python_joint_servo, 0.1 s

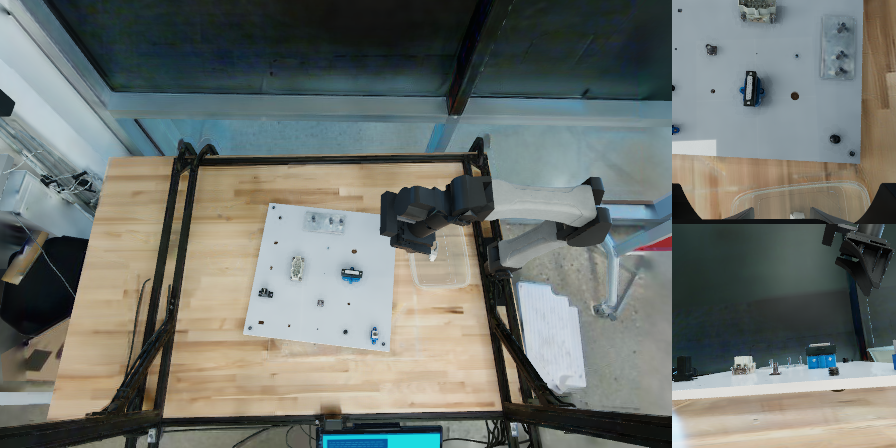R joints -5 78 79 -67 0 -1, 266 -22 193, 40 -3 -91, -7 -100 0, 47. Camera 456 296 1066, -1 -39 -92, -100 1 1
arm.servo_j([-0.081, 1.356, 1.376, -1.173, -0.001, -0.009])
arm.gripper.move(0.047)

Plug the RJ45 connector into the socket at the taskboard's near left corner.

arm.servo_j([-0.114, 1.448, 1.400, -1.398, -0.010, -0.039])
arm.gripper.move(0.044)
